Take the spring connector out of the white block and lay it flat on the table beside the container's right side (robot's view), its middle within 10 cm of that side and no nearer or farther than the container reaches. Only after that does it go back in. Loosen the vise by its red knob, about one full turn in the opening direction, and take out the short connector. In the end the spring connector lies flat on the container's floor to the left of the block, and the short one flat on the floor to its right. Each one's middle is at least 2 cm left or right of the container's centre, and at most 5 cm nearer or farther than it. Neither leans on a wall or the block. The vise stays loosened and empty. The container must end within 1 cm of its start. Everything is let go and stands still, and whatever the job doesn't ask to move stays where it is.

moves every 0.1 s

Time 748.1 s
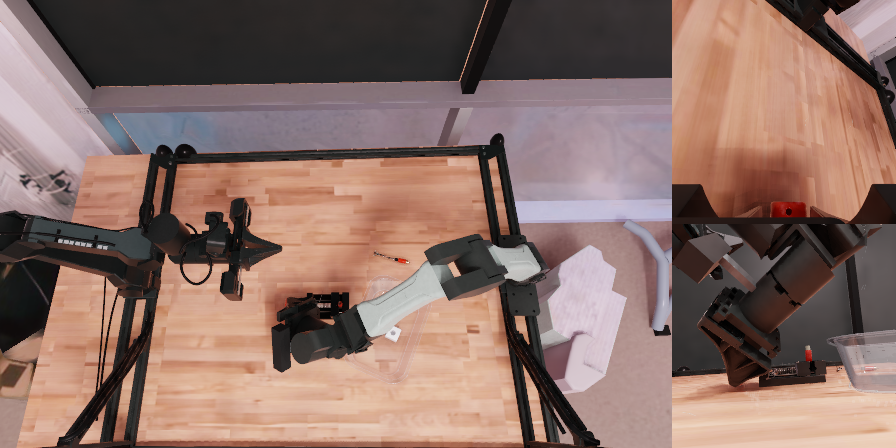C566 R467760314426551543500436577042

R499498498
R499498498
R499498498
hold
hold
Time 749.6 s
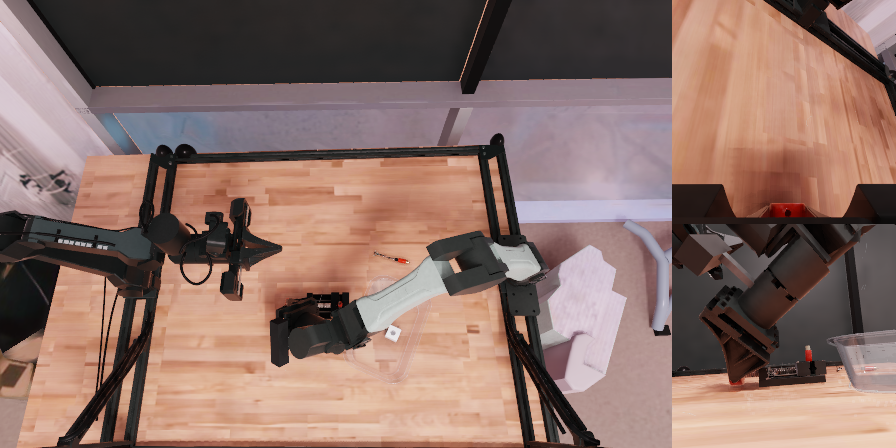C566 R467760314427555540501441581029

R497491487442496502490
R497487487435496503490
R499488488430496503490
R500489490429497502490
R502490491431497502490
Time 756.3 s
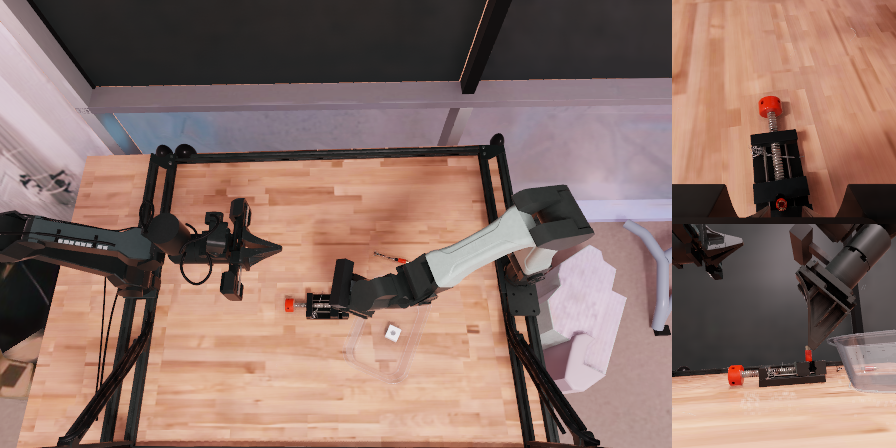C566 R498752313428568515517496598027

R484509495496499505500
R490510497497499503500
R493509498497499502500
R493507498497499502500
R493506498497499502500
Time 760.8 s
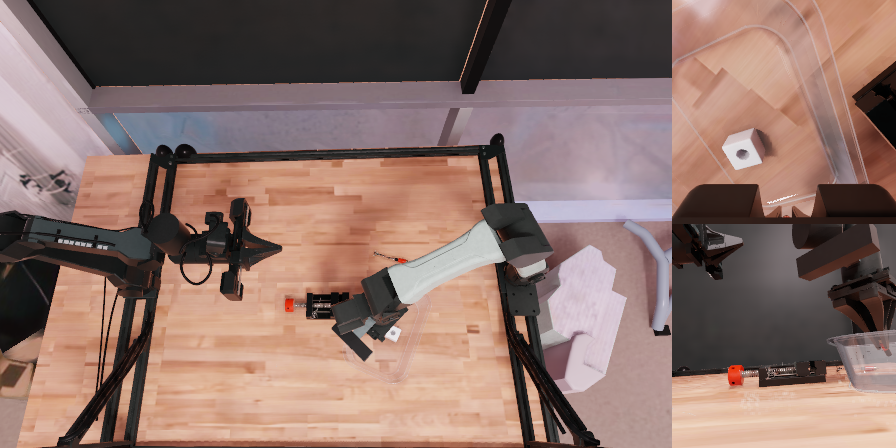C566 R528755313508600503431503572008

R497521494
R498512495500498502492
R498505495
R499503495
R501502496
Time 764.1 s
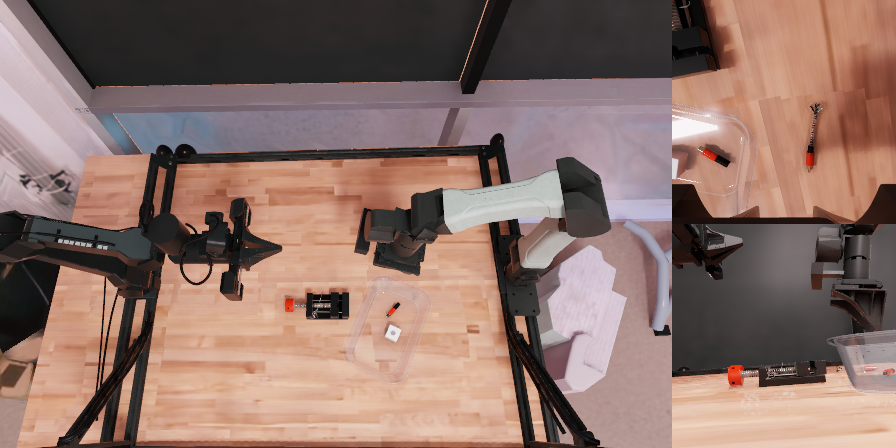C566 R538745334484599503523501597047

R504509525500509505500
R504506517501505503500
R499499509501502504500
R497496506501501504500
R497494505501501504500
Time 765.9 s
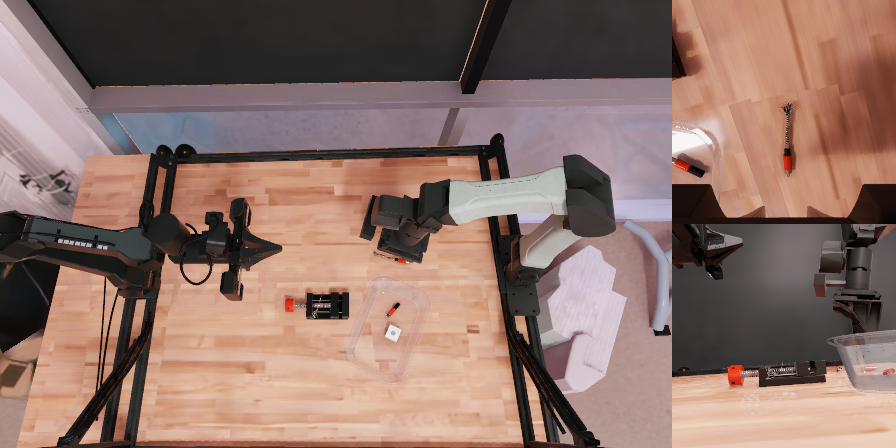C566 R540747340481598504529501596036

R483520505499498496493
R482527505498499494508
R483526503499499497500
R483523501
R484521500499500503500
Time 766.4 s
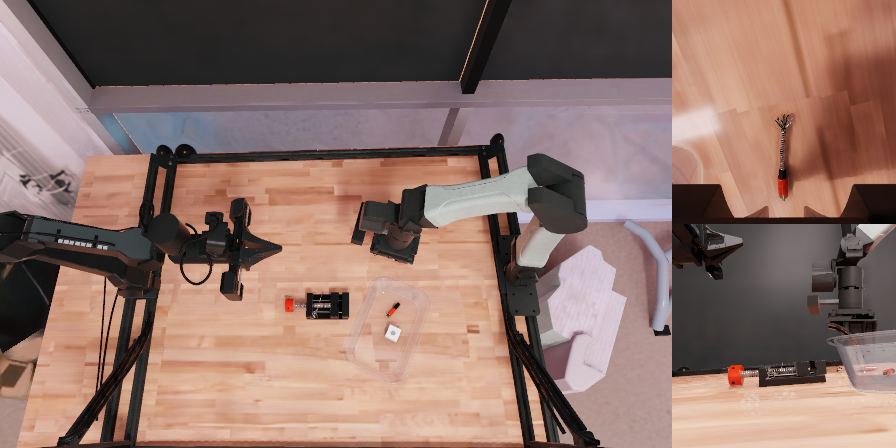C566 R538757342489599503528500596030

R489524499
R497523498
R502519497
R500511498
R498508498
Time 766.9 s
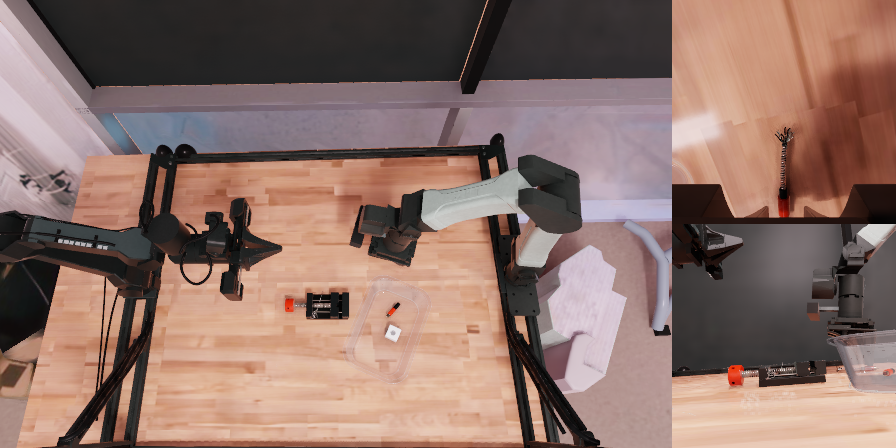C566 R537761342487599504528500596030

R498506498
R500506498
R501507497499500497500
R501506497499500497500
R500506497
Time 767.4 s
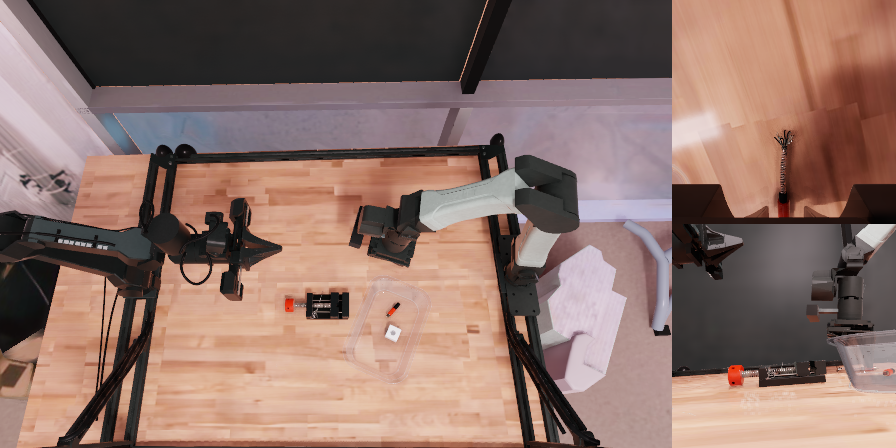C566 R537762342487599504528500596030

R499502498
R498500498
R497498498
R497498498
R497498499
R497498500
R497498500
R498498500
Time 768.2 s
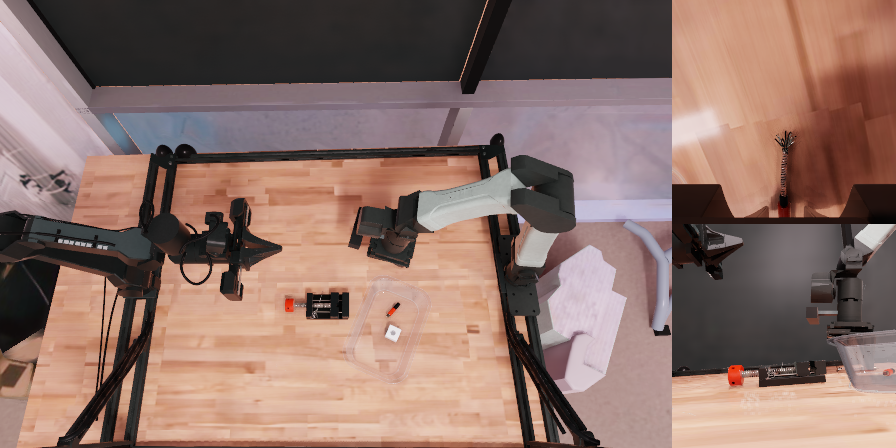C566 R537763342489599503528500596030

hold
hold
hold
R501499500499500500469
R502498500499500499469
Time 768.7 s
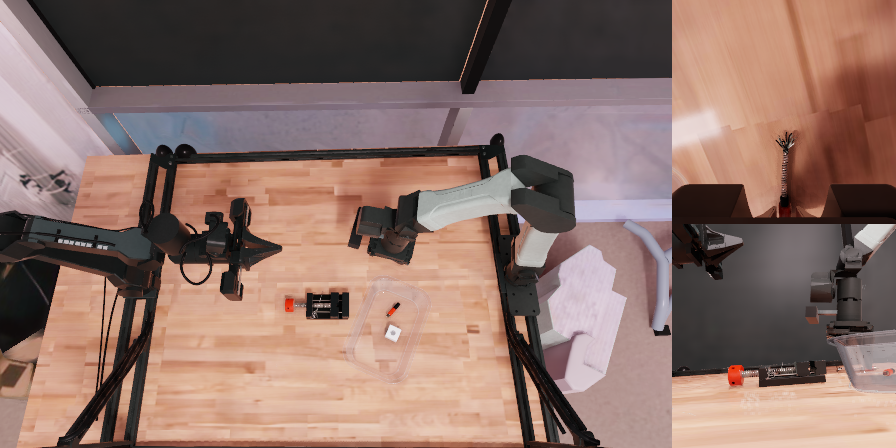C566 R536763342488599503528500596017

R504490499499500498483
R507481499500500497492
R509461499500500497492
R511444500501501497492
R508439493501504499492
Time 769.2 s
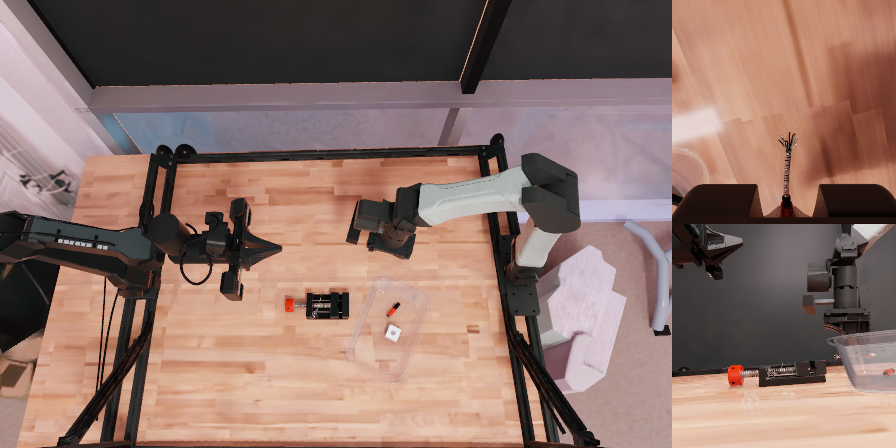C566 R536756341490599502528501596008

R506443485502508499492
R506467462502514497492
R506486441502519495492
R505496427503522495492
R501499426504526496492
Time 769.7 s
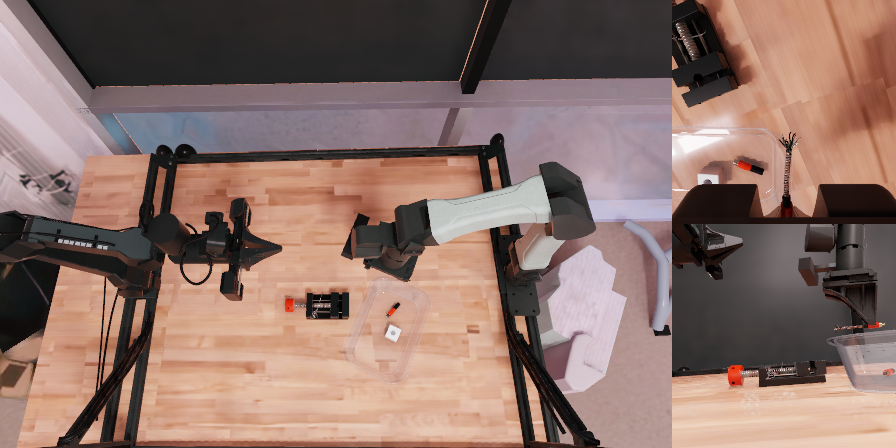C566 R532741320488599502541503591008

R496500431505527497492
R494500437505528498492
R493498444505525498492
R493497449505523499492
R489498454504520501492
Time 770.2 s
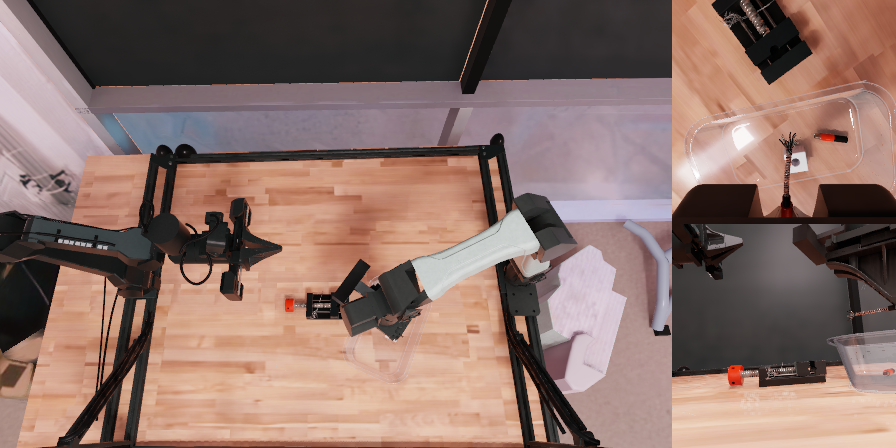C566 R526741294491599505560502580008

R487501456502517503492
R491516471503513502492
R496530485504509500492
R498541499505505500492
R497546506504502501492
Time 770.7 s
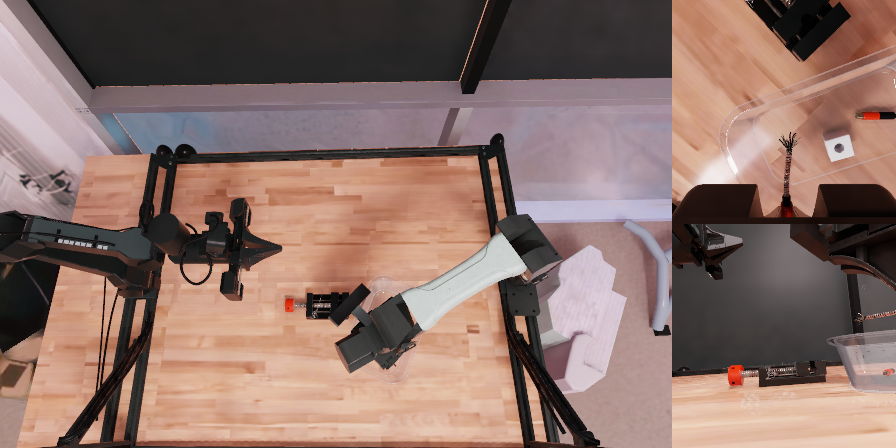C566 R523746280491599505571502571008

R500544508504500501492
R499538507504500501492
R497532505503499503492
R497529505503499503492
R499525507504500502492
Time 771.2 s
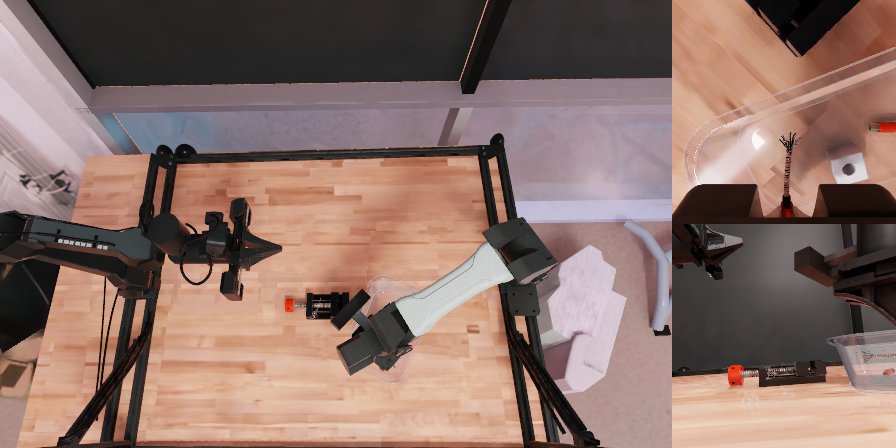C566 R523757280492600506571502571008

R501522508504500501492
R502517508504500501492
R502514509504499501492
R502512509504500500492
R502511508504500500492
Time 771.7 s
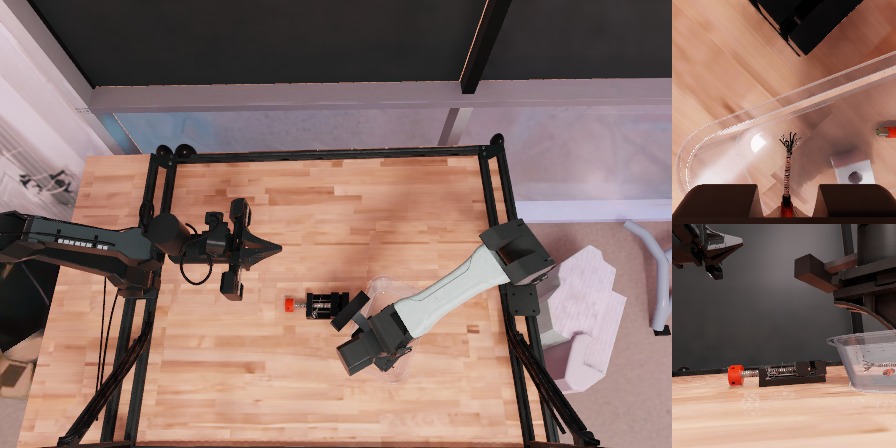C566 R523759280491599506571502571008

R503511508505499500492
R503511508504499500492
R503510508504500500492
R502507506503500500492
R499503503
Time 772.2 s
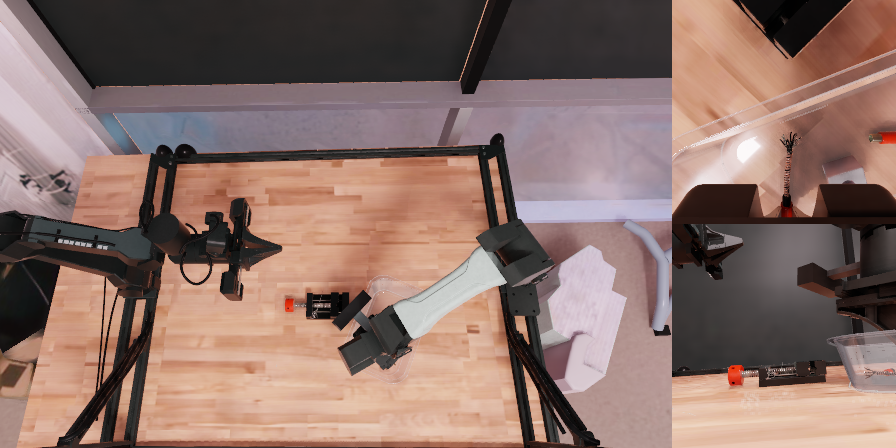C566 R524762282492599509571499570008

R498500501
hold
hold
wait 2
R502499500500499499514
R503498501500499499511
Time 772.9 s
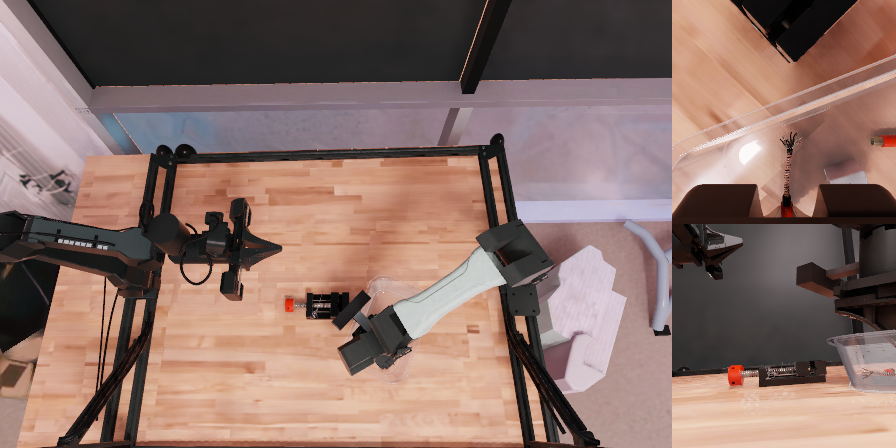C566 R524762282491599510571499570016

R504488502501499498510
R506479504
R505457504503499499500
R502434504503498501500
R507421507506492507540
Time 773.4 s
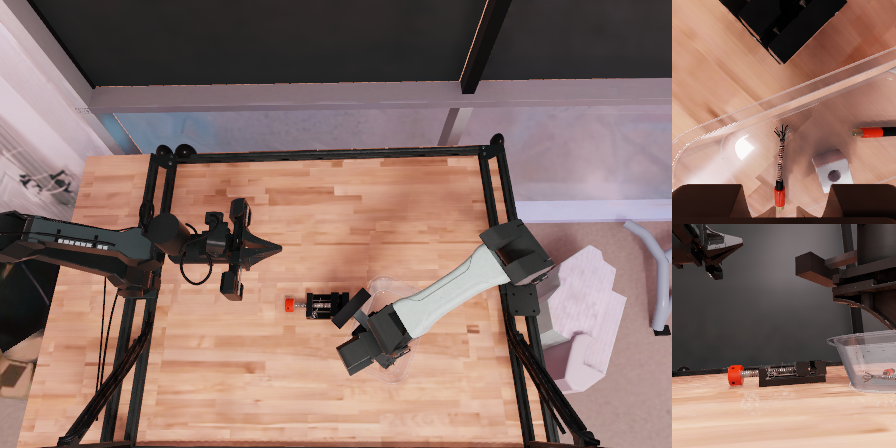C566 R524755283493599512571496571024

R518419512509487512540
R529432514511484513540
R531446514511484513522
R523468511508489508508
R517484510505494503500
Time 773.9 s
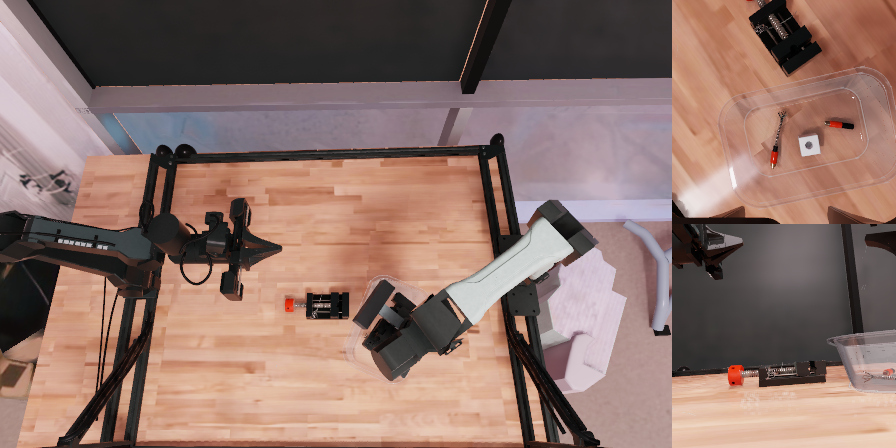C566 R530734285473595518559502581072

R510491507503497500500
R509493505502498500500
R508492504
R508492504
R508491503
